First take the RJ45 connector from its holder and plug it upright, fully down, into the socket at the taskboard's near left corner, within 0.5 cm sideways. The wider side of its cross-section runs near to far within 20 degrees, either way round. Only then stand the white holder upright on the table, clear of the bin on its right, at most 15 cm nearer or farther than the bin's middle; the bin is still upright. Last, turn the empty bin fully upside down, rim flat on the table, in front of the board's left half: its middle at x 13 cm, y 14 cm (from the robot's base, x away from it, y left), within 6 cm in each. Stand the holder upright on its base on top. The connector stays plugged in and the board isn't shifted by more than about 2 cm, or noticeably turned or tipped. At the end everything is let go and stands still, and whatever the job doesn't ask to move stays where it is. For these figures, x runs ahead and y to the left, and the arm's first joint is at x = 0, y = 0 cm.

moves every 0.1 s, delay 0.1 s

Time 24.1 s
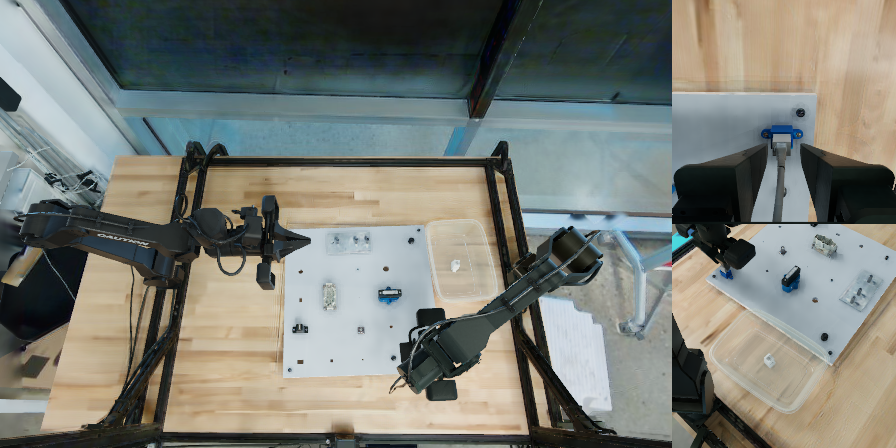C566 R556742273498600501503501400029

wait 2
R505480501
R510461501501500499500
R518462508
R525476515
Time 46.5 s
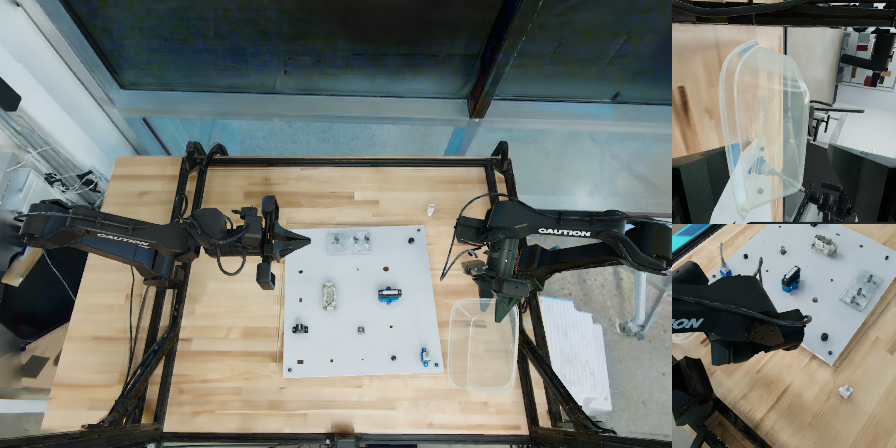C566 R589727293483550415499414449078

R500522508510498499500
R501520508509498499500
R500517507508498499500
R500516507506498498500
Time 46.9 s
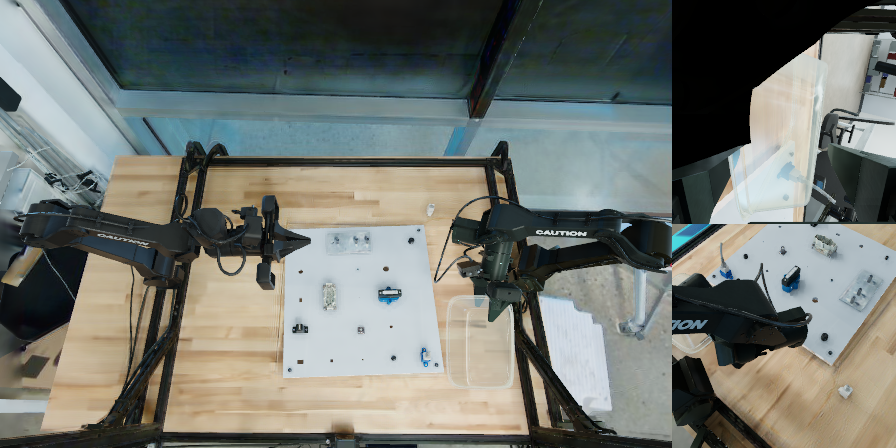C566 R589735296487561422499421438078

R500514508504498498500
R501513508503499499500
R501512507502498499500
R500512506
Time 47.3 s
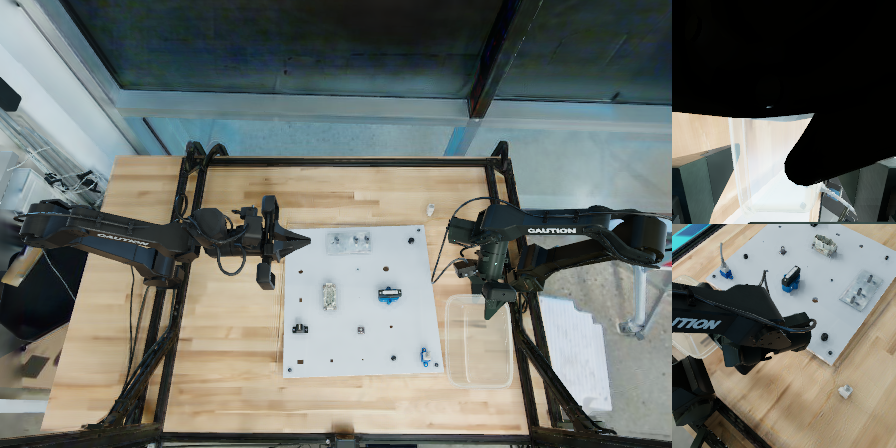C566 R590741299490565424498424435078

R500510505
R500509505
R500508505
R500507505
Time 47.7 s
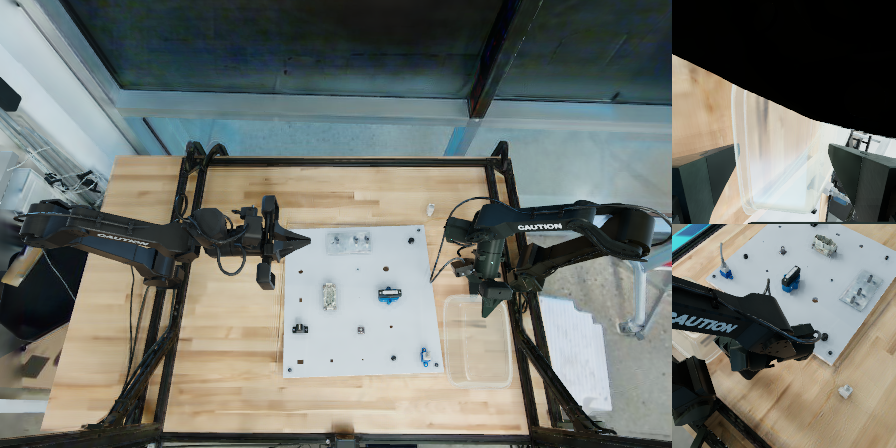C566 R590744301491565424499424435079

R500505507
R500504508
R499502511
R499500512
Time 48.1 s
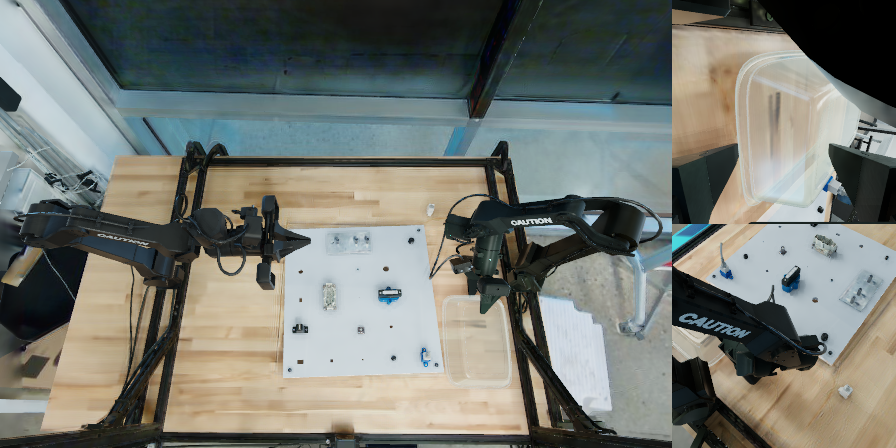C566 R590746304491565424499424435079

R499500514
R500500515501500500500
R499495518
R497491520502500500500
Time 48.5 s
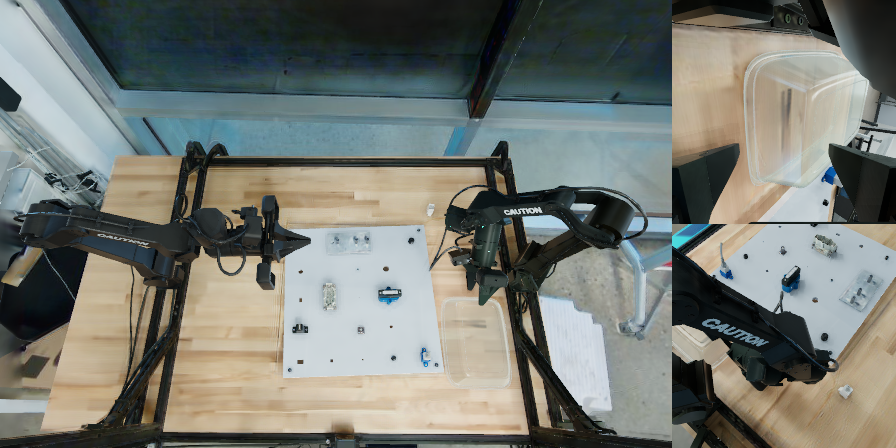C566 R590745310491565425498424435079

R495484518506499500500
R494478515510499500500
R494475513513500500500
R494474512514501500500
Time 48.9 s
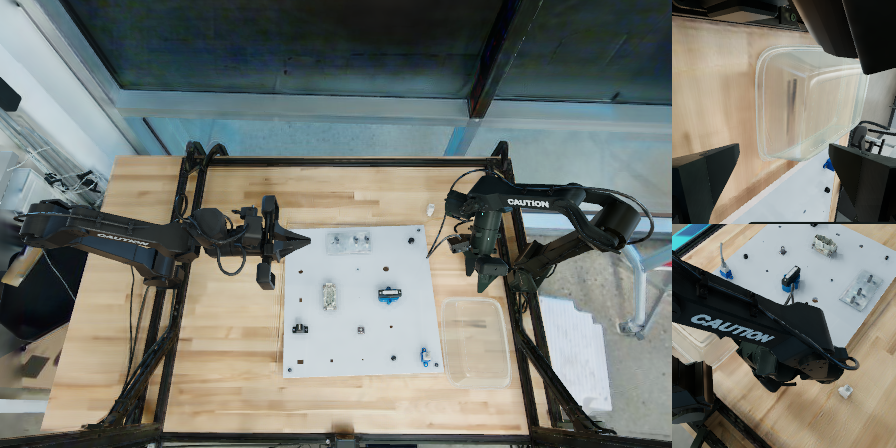C566 R588738317492573433499432426079

R497485506509500500500
R499495502503500500500
hold
hold
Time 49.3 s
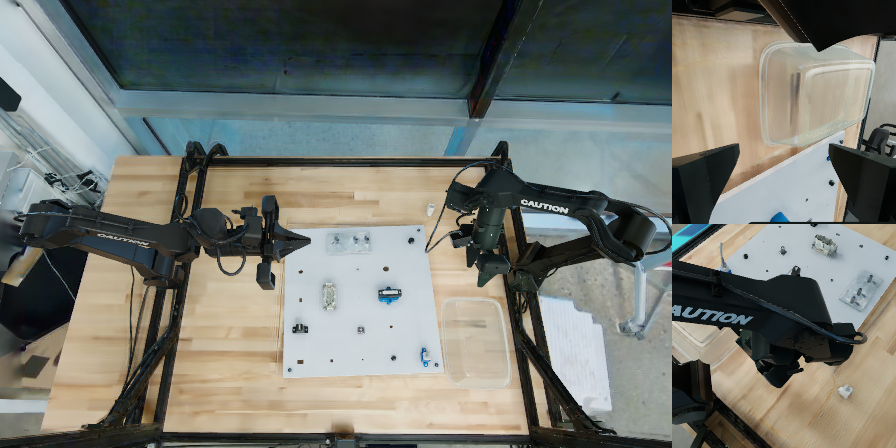C566 R587734318492579439499438421079

hold
R494501515507501499491
R488503529514502498491
R488503528513503498494
R489503527512503498490
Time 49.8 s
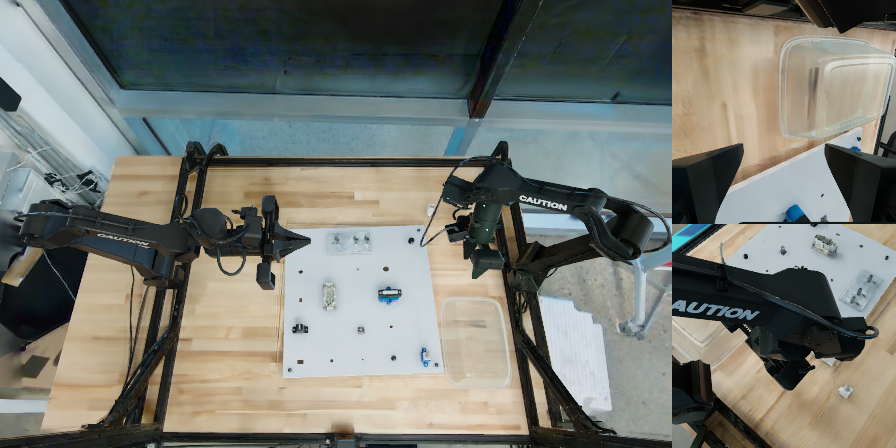C566 R583735327492586450496450414071

R488503531514503498490
R489503528513502498494
R489503529513502498490
R487504532514502498490
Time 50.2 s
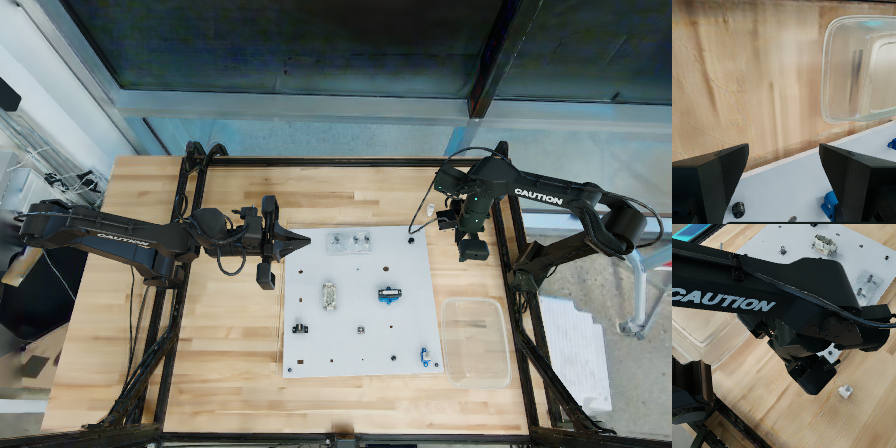C566 R580736337494593465492464407059

R489503527512503498494
R489503528513503498490
R488503531514503498490
R490502527513502497494
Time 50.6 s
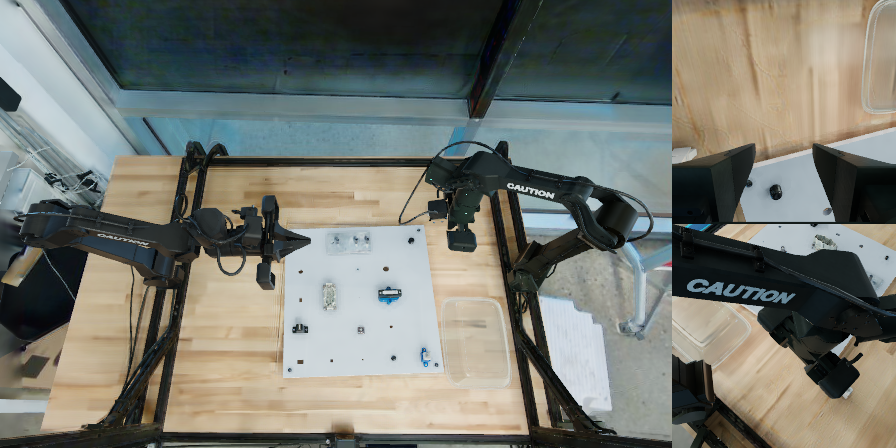C566 R575738349497599484488483402045

R489504528511502498492
R487506531509501499492
R488507533509502499495
R491504523507501499500
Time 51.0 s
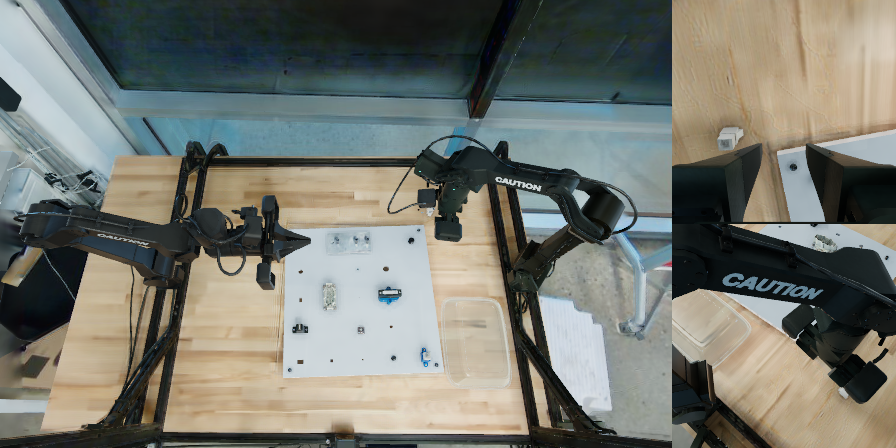C566 R570740361498600497485497401038

R493504518503500499500
R493505517
R494505516501500500500
R494505513
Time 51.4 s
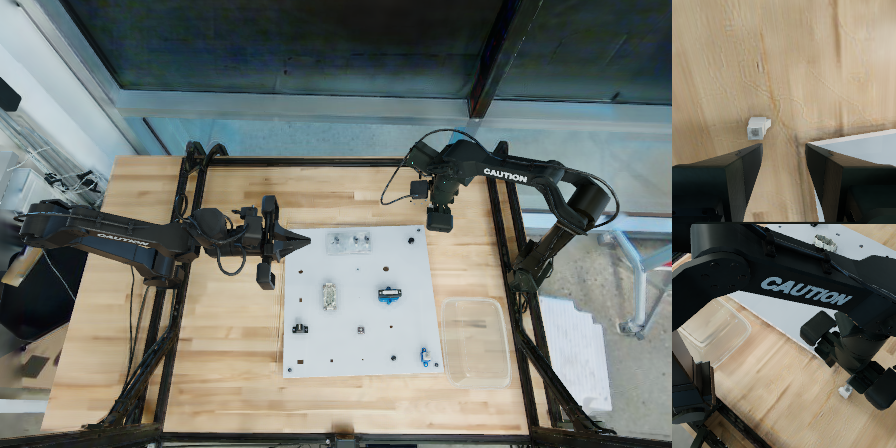C566 R568742368500600500485500401038

R495504511
R496503509
R497502507
R497502505
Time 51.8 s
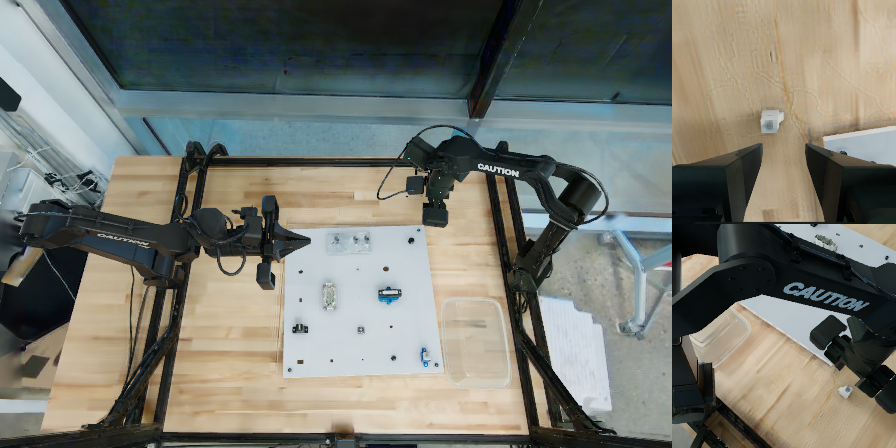C566 R566744371499600500485500401038

R498502505
R498502506
R497501507
R498500504
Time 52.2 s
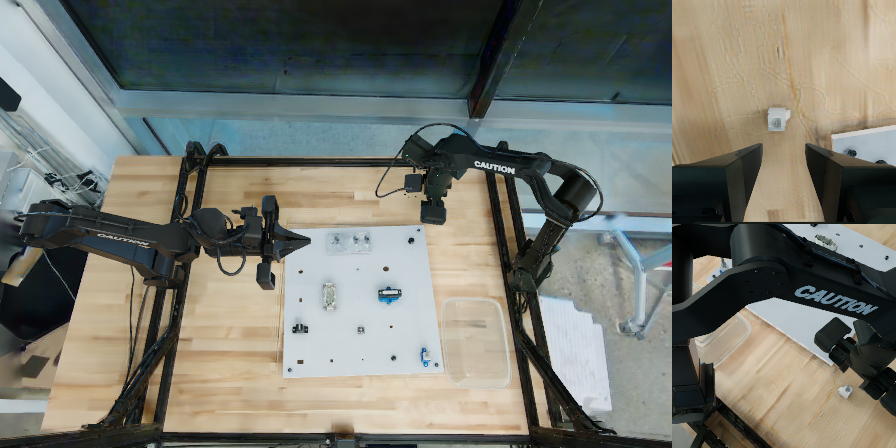C566 R566745374499600500485500401038

R499500502
hold
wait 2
R507507502
R515516502501499500500
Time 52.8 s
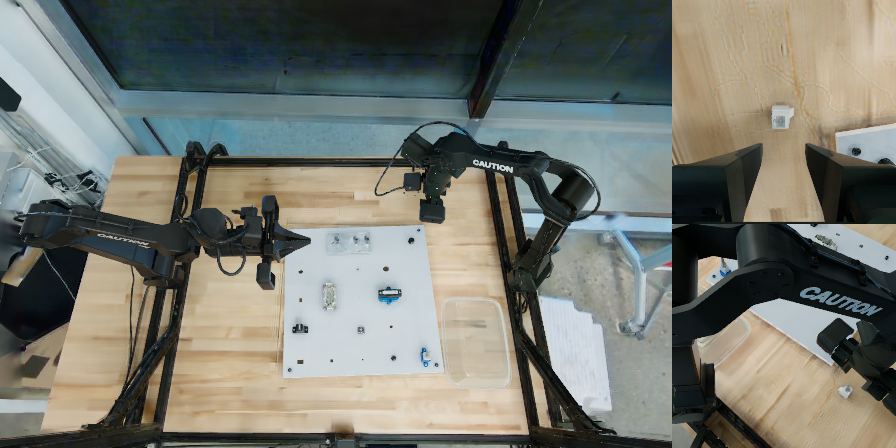C566 R566746374499600500485500401038

R512515502
R503511501
R498506501
R500505500
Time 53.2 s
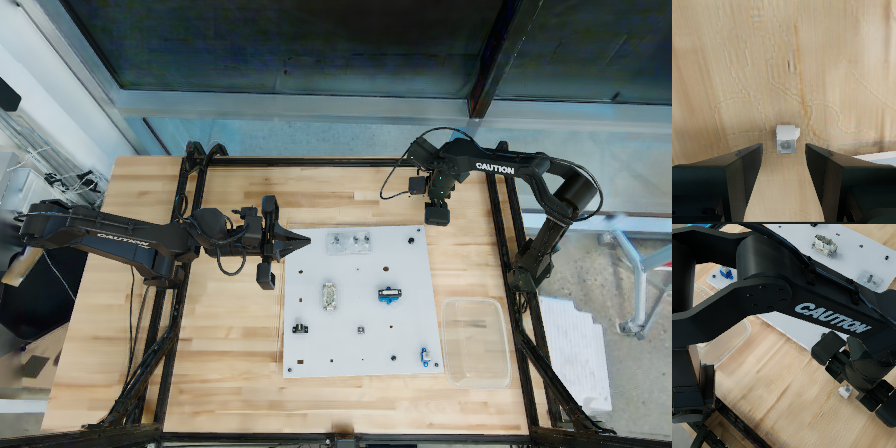C566 R569751375499600502486502401038

R500503500
R500502499
R500501500500500500462
R500500500500500500462
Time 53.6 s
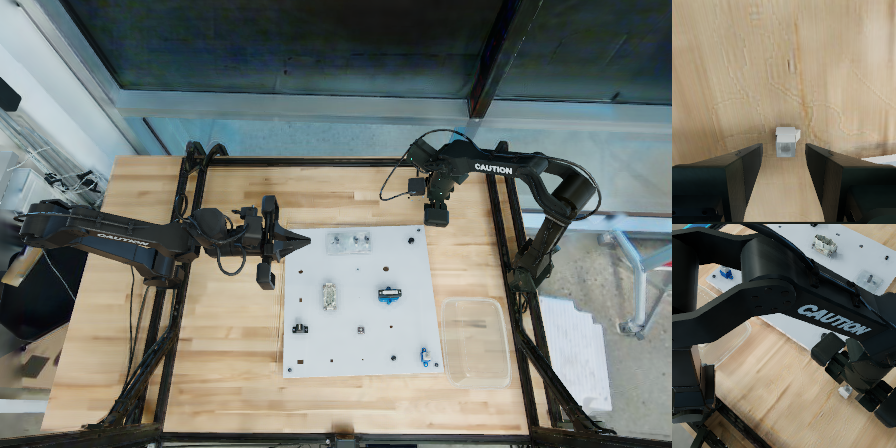C566 R569751375500600502486502401025

R500500500500500500475
R500500500500500500485
R500500500500500500485
R500500500500500500485
R500496500
R500492500
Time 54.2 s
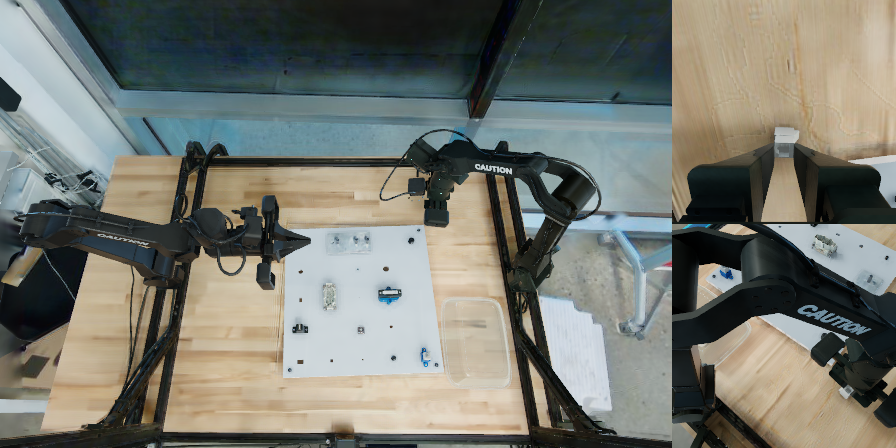C566 R569751375499600502486502401016

R500480500
R500470500
R500479500
R500493500
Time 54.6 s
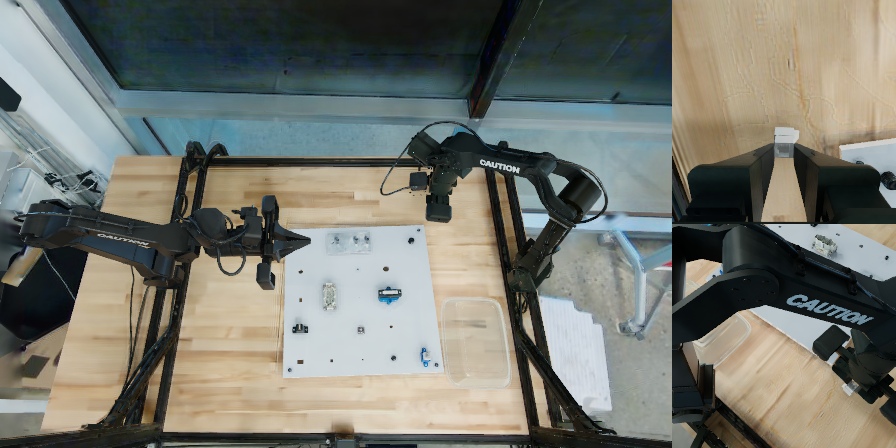C566 R570743374500600501486501401016

hold
hold
hold
R502478494
R503455488
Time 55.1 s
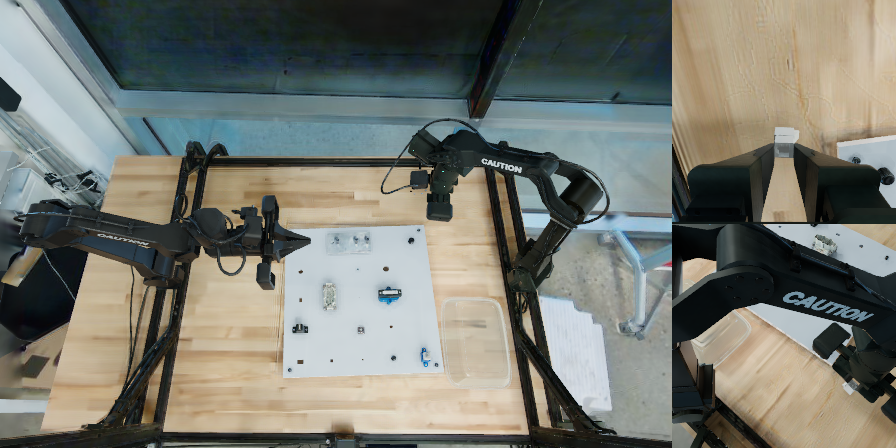C566 R569741375499600502486502401016

R505463477
R507484468
R508495465
R505496477
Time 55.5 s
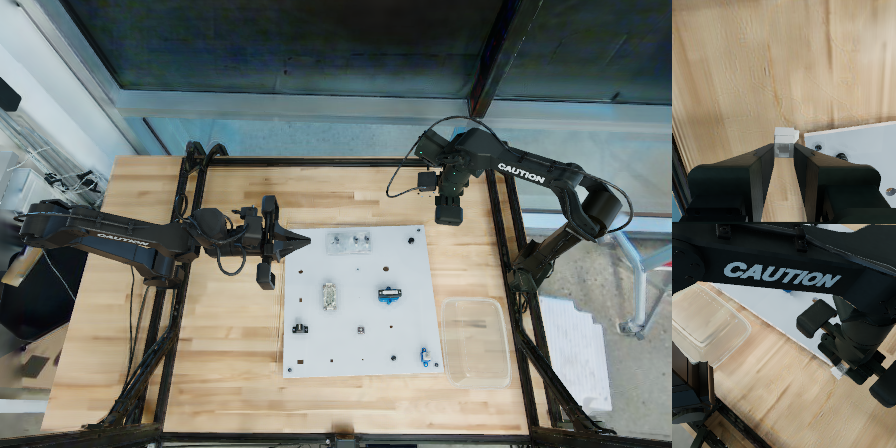C566 R572730363499600502486502401016

R506498477
R507500470
R508501463
R505500476
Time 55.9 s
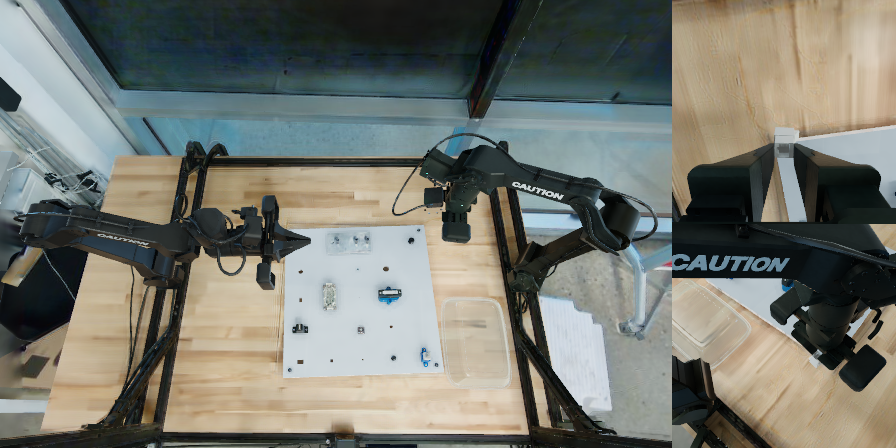C566 R574729351499600502487502401016

R506500476499500500490
R507500470
R509501463
R505500475
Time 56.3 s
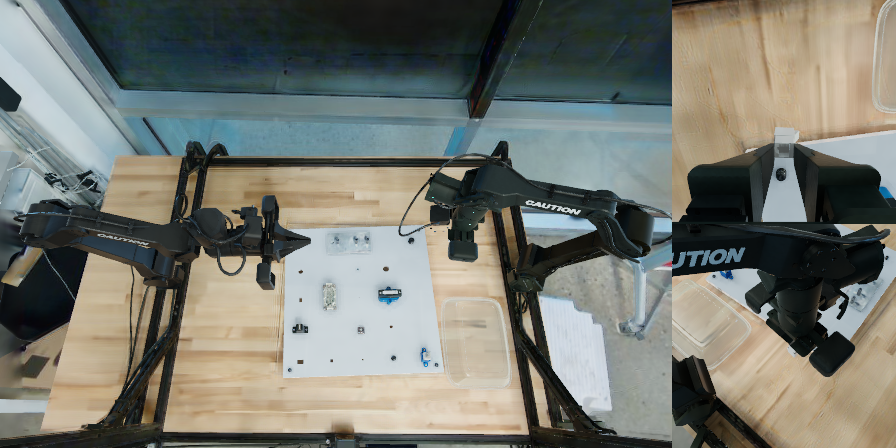C566 R577729340500600502486502401016

R505500475
R507500470
R509500463
R506500476
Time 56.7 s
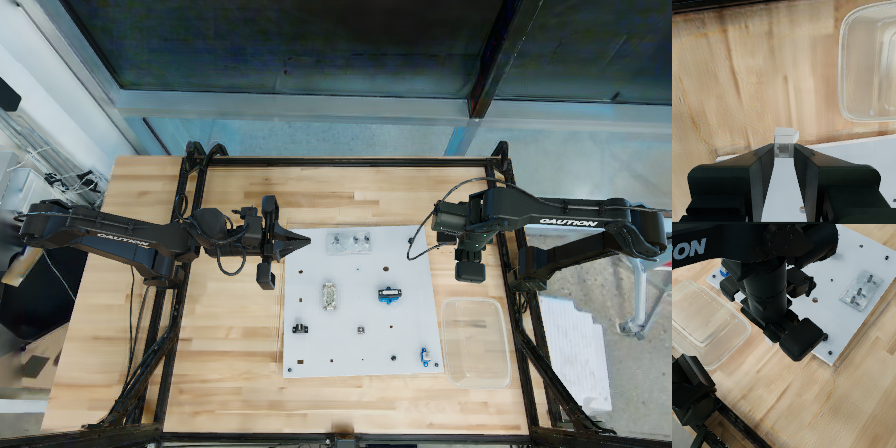C566 R579729328500600502486502401016

R505500476499500499490
R506501470
R508500463
R506500475
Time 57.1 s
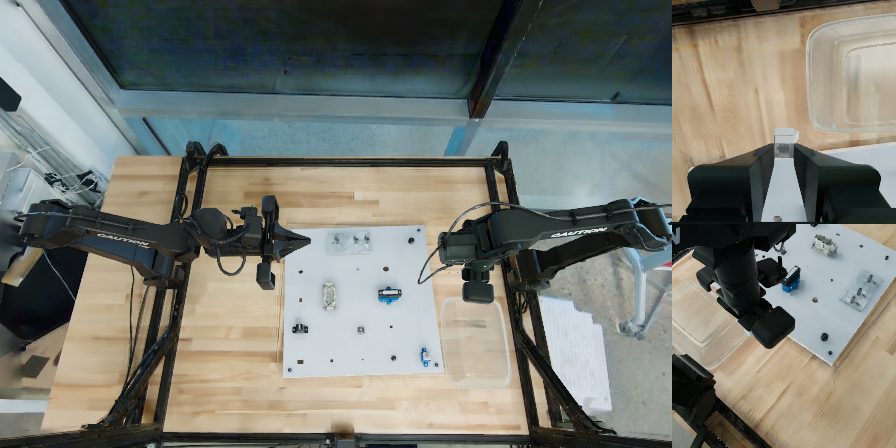C566 R582729317500600503486503401016

R506500475
R507501470
R508500463
R505500476
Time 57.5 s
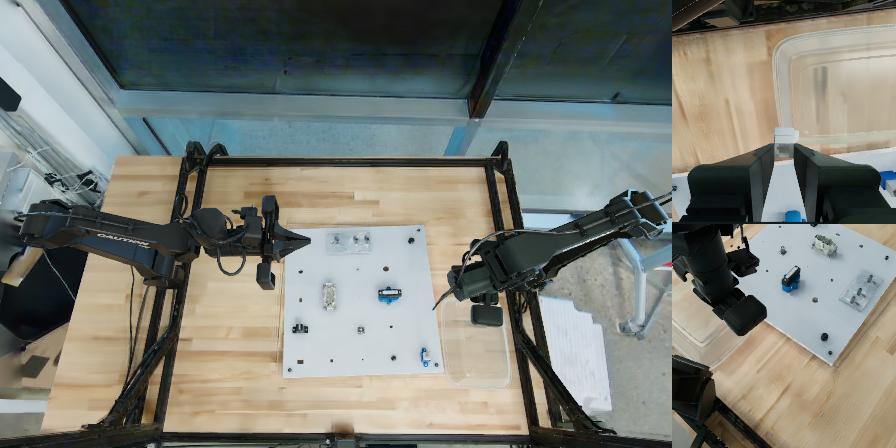C566 R584729305500600503486503401016

R505500476
R507501470
R508500463499500500490
R505499475
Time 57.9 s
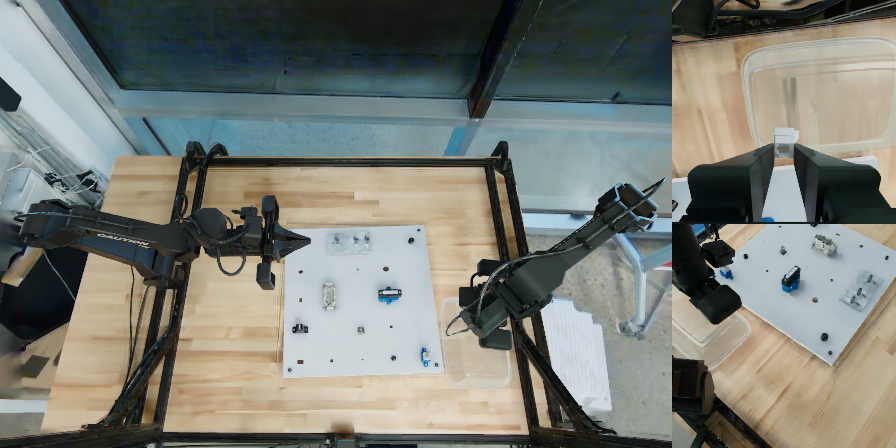C566 R587730294499600503486503401016

R505507477
R505514472
R505513475
R502509489
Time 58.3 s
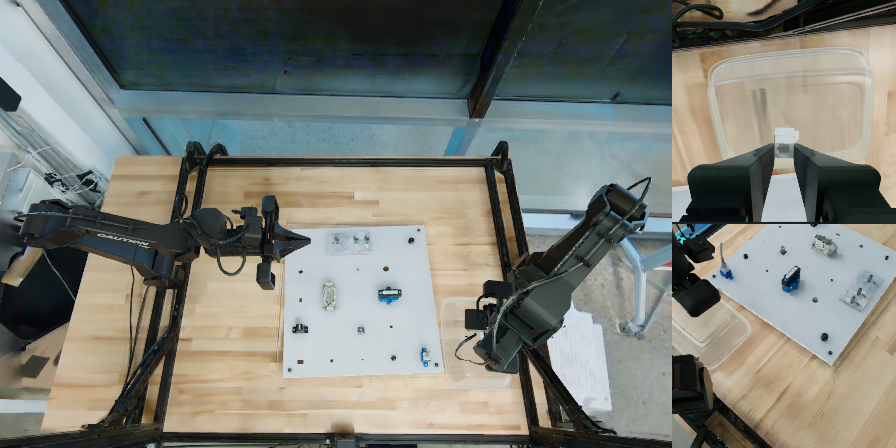C566 R589733283499600502486502401016

R500509498
R500508500
R500506499
R500502499
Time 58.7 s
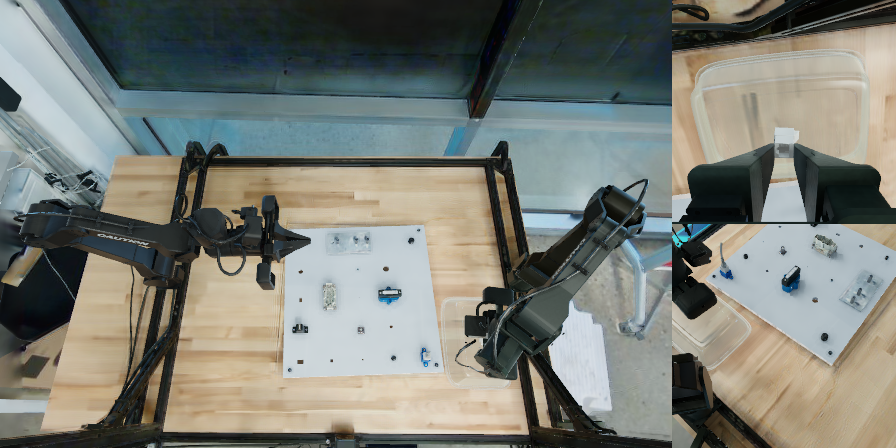C566 R589736283499600503486503401016

R500501500
R500501500500500500521
R500501500500500500521
R500501500499500500517
